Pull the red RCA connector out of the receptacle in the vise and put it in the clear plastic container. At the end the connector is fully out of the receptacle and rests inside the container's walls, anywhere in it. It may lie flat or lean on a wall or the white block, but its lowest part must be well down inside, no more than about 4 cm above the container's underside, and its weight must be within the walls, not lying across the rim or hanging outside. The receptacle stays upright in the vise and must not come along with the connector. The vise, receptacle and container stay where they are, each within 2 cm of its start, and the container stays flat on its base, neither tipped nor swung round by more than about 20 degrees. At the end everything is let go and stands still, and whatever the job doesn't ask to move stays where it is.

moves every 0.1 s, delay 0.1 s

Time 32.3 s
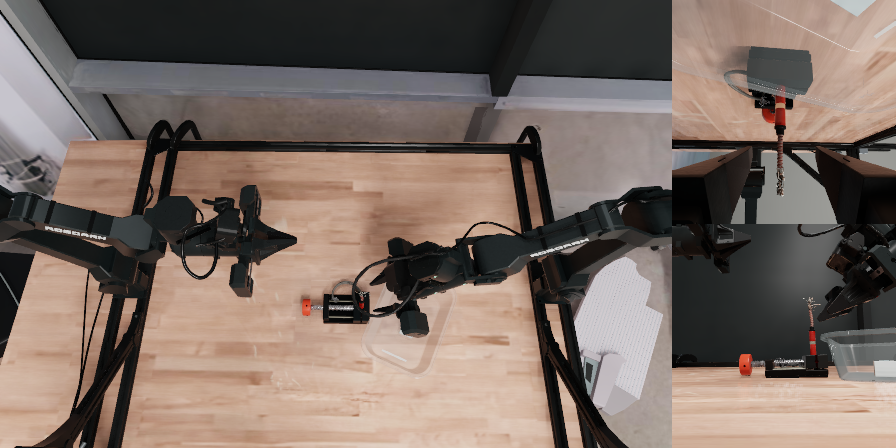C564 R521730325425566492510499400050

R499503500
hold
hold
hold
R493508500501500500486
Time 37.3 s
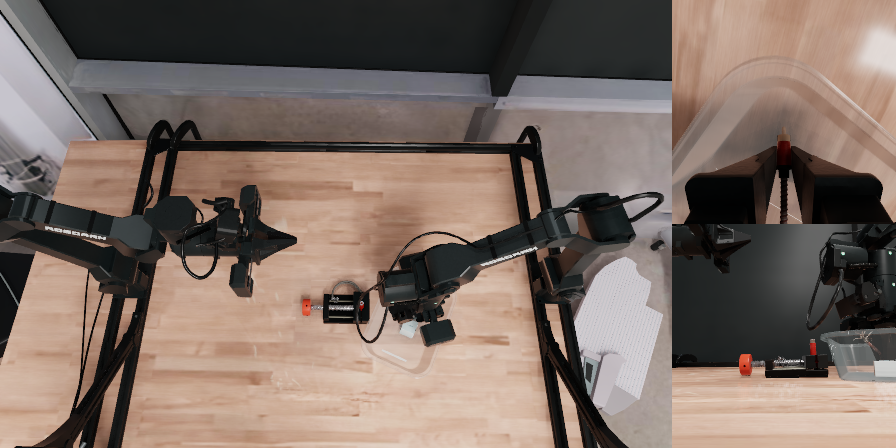C564 R548753325500600499524500403011

R500500500500500500512
hold
hold
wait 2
R500488500
R501476500
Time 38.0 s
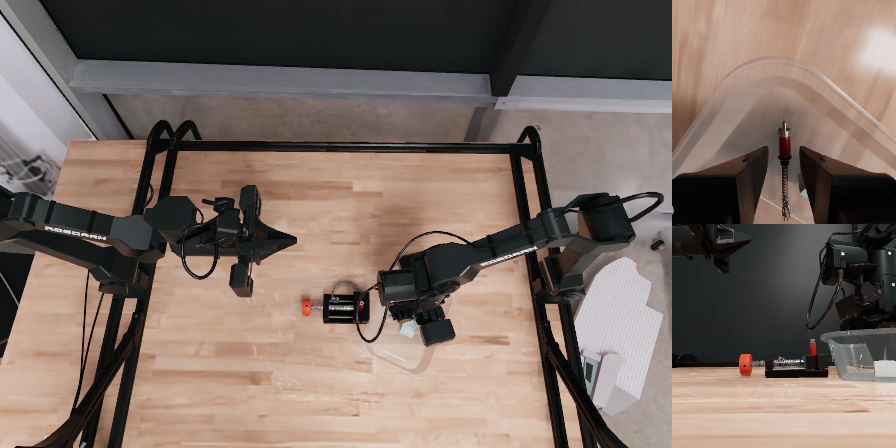C564 R548752325499600499524500403024

R502460501
R503452501
R505448502
R509450502
R510461502
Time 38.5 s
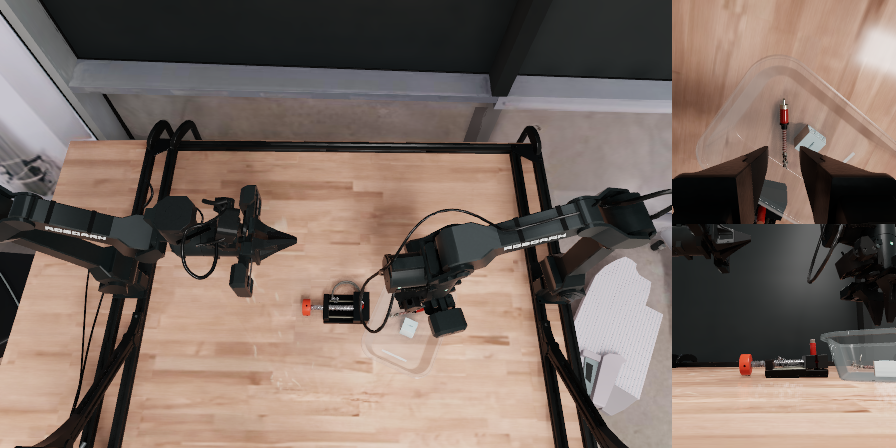C564 R549731326500600499523500403024

R510471503
R506486502
R502495501
hold
hold
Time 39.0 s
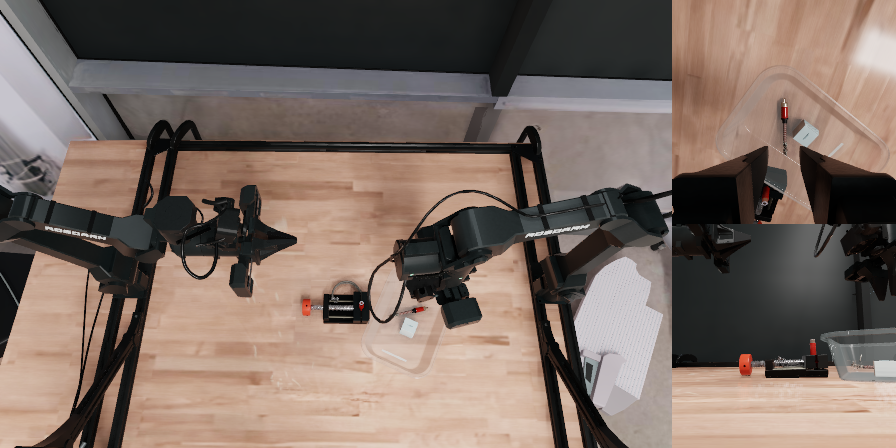C564 R552721327499600499523500403024

hold
hold
hold
hold
hold
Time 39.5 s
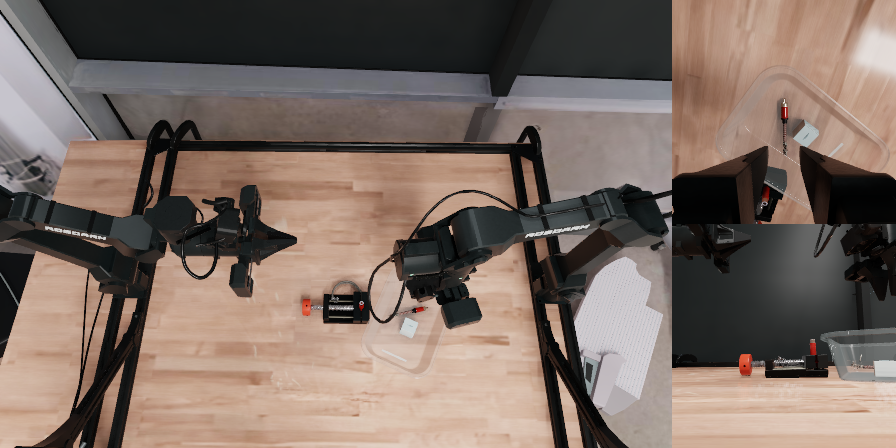C564 R552721327499600499523500403024

hold
hold
hold
hold
hold
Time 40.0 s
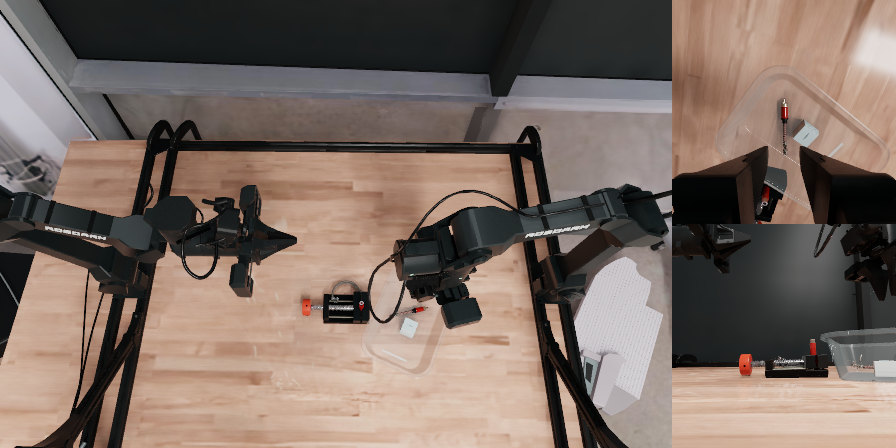C564 R552721327499600500523500403024

done
